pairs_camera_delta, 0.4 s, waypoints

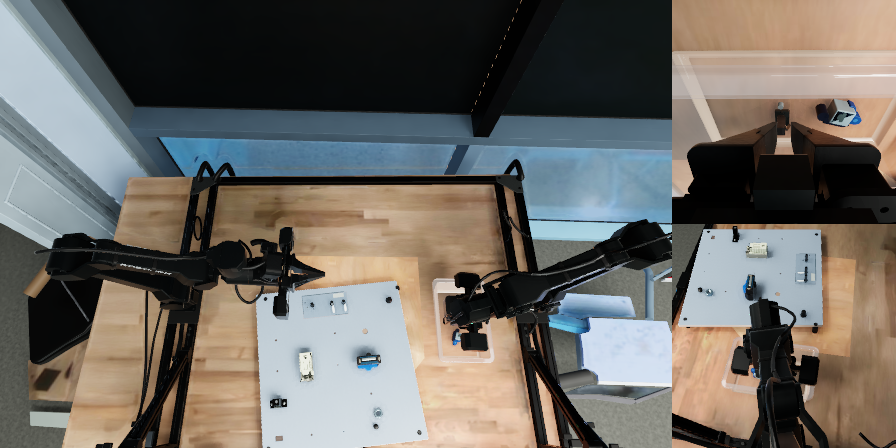R 309 239 1053, -28 38 88, -2 91 -41, 11. Camera 1089, -1 -41 -91

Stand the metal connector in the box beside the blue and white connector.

position x=+1 y=+0 z=+0 rotation rx=+0.0 ry=+0.1 rz=-0.1 grip=+15
